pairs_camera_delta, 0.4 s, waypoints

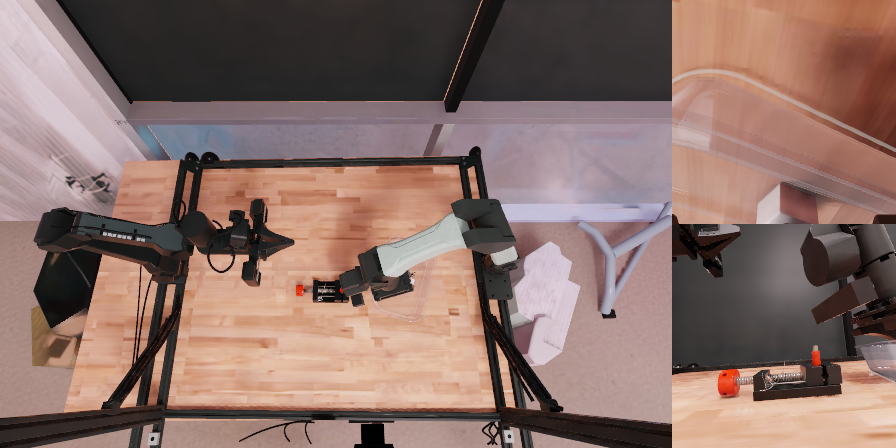R 201 154 1043, 32 30 90, -22 -90 38, 29. Camera 1068, 0 -39 -92

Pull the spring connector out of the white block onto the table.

position x=+0 y=+3 z=+7 rotation rx=-0.2 ry=-0.6 rz=+0.3 grip=-1
